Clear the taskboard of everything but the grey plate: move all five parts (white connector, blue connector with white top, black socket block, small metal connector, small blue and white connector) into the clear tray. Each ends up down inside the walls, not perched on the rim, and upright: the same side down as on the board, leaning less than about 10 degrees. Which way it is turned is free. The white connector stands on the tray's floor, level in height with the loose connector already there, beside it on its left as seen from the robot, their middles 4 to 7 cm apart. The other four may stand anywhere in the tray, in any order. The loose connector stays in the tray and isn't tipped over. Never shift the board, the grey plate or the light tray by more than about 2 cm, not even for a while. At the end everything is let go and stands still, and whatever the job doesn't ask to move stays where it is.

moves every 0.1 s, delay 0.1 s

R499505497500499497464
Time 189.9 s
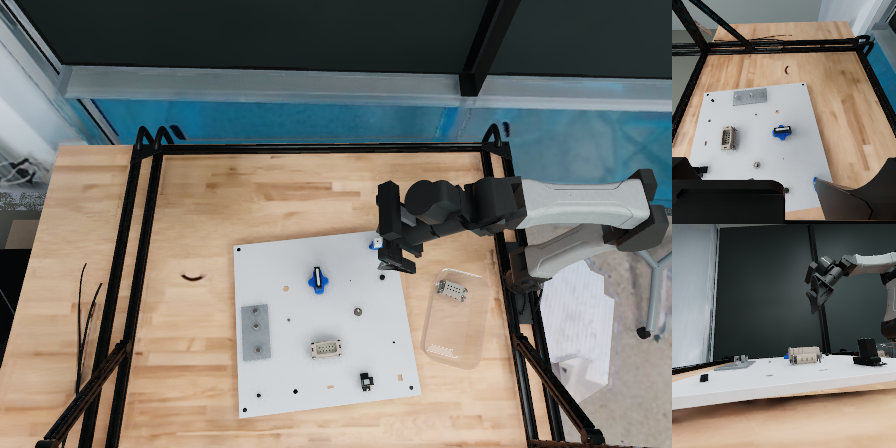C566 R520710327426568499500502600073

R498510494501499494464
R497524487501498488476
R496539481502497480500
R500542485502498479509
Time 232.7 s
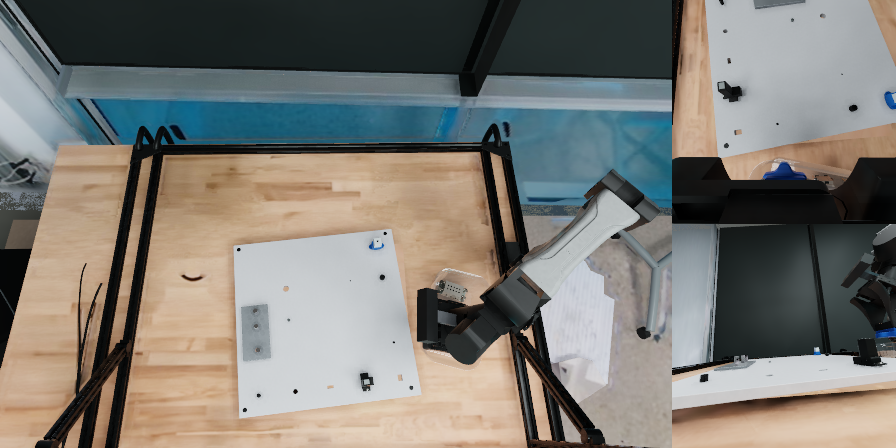C566 R553743294450586507509498600045

R504523501500503503490
R495513497497503505490
R490509494496502506490
R489508492496501506490
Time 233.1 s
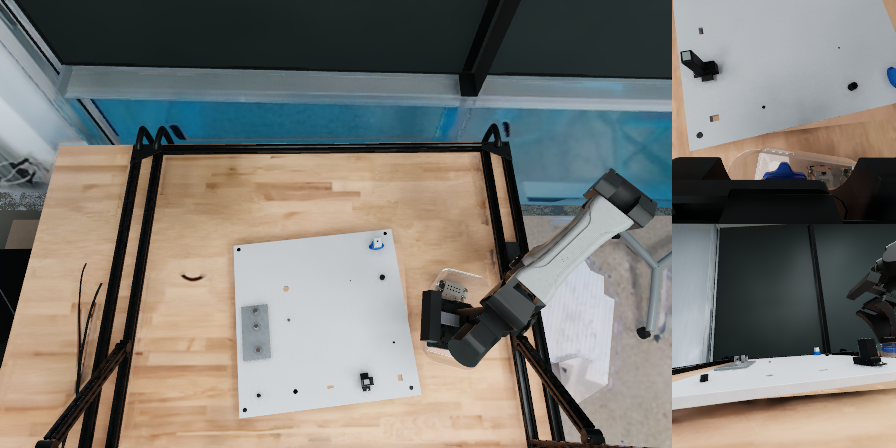C566 R557751296451587509511496599045

R490510494497501505490
R492507496499501504490
R492505496499501504490
R491504496499501504490
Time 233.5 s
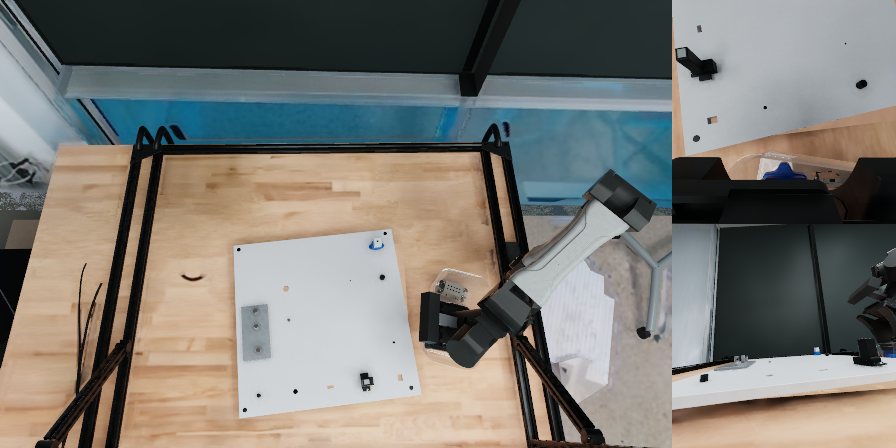C566 R556754295450586509512497599045

R493505496499501503490
R494506497
R495505496498500501490
R496505495497499500490
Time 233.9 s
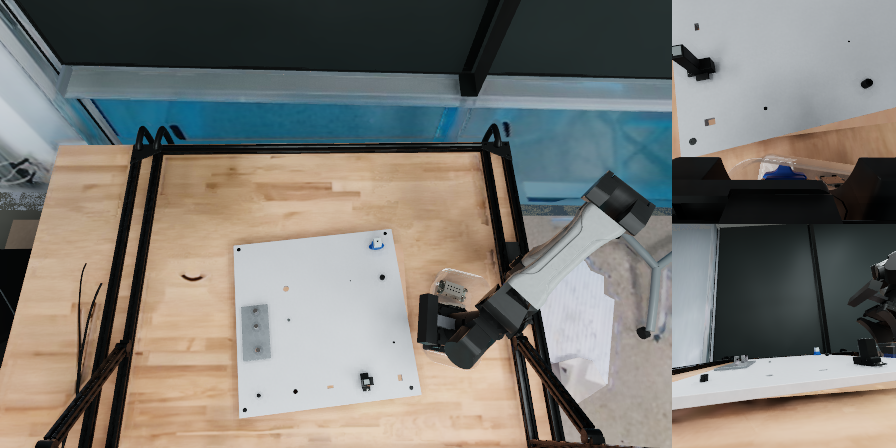C566 R555757295450586509512497599045

R497502495497499500490
R497501494497499500490
R497500495
R498499496
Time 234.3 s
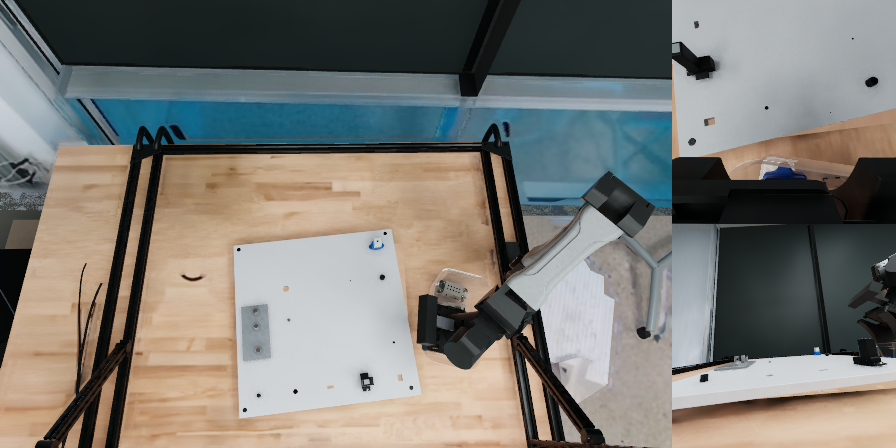C566 R555758294449586507512498599045

R498499497
R499500497
R498499497
R499499498
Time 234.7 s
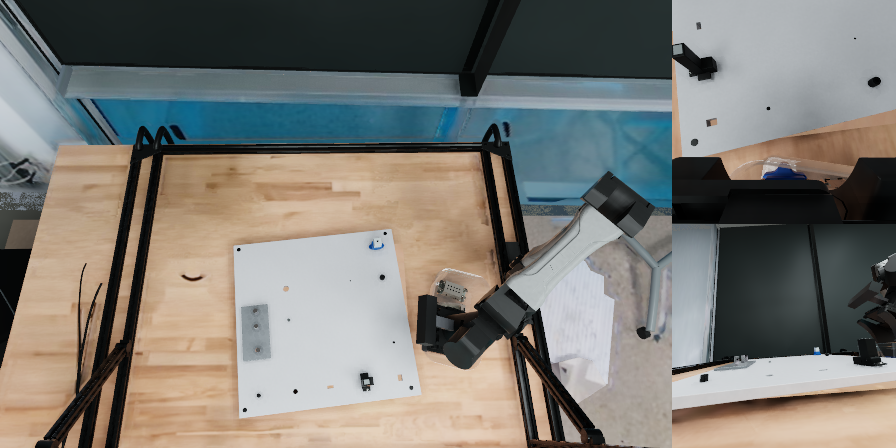C566 R555758294449586506511500599045

hold
hold
hold
R499499500500499500514
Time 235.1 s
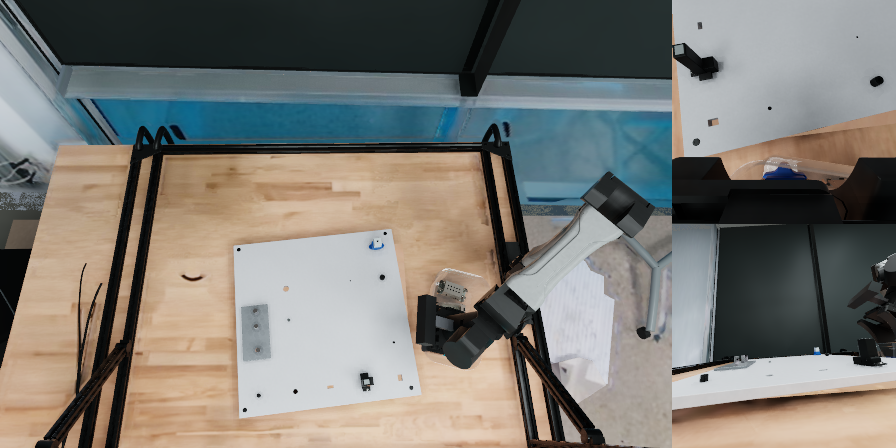C566 R555758294450586506511500599045

R499499500500499500511
R499499499500499501509
hold
hold
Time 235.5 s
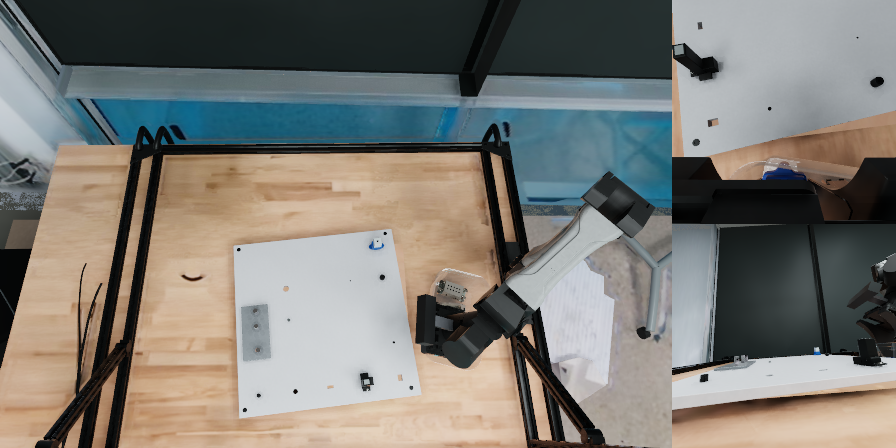C566 R555758294450586505511500599054

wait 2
R502494500
R503488501
R503472498
R502457496
R487450486500499499480
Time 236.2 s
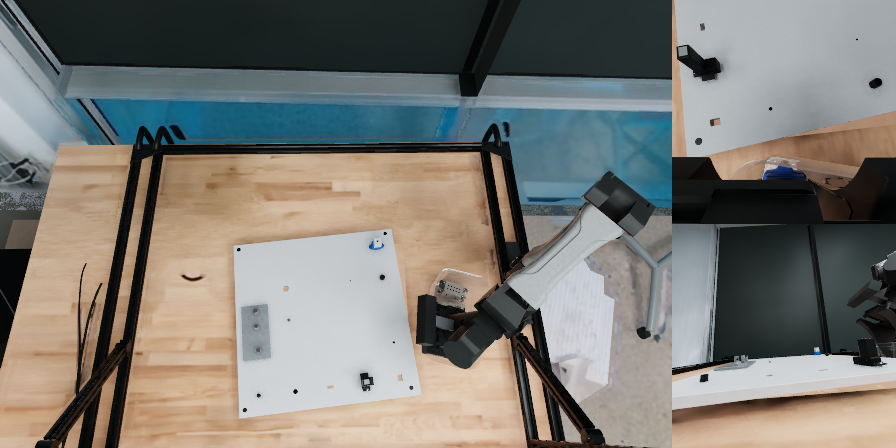C566 R554753292449586505510500600054

R475453482501498497480
R471471482503496493488
R473490485505494489509
R477500488506493487500
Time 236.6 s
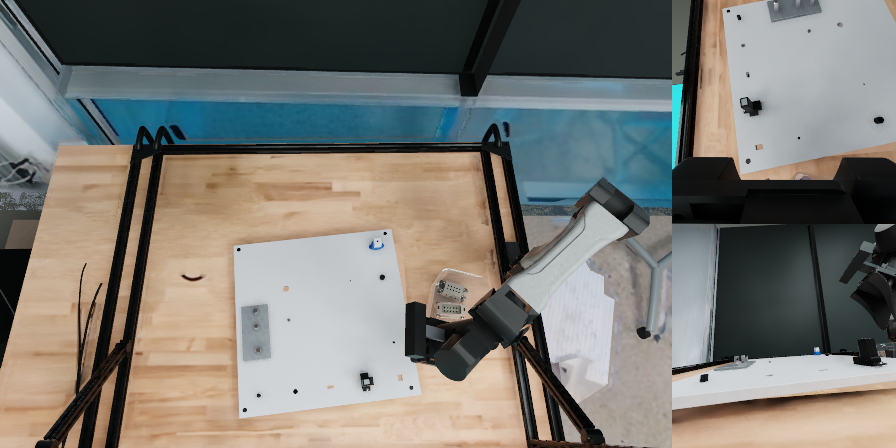C566 R541740283448585501507504600035

R486501492505493489500
R484498488503493490500
R482496487502492490500
R477496485502492490500
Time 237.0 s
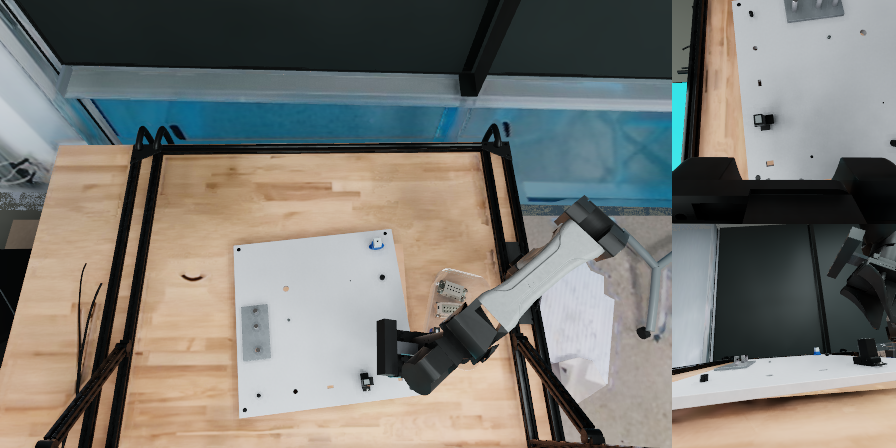C566 R533740277454589499501501600034

R480498487502493491500
R493500495503495492500
R498500498503496492500
R499501500503496491500
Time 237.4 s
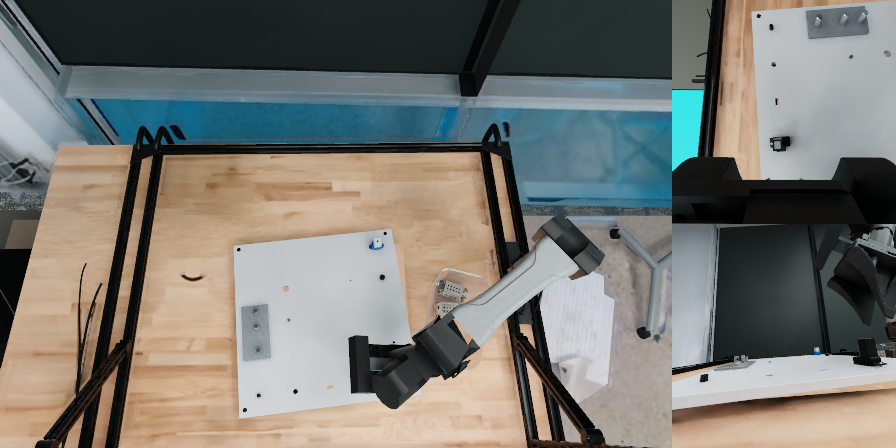C566 R525740273457590497495501600034

R495500498503497492500
R495500499503497493500
R498501500503498493500
R500501501503498493500
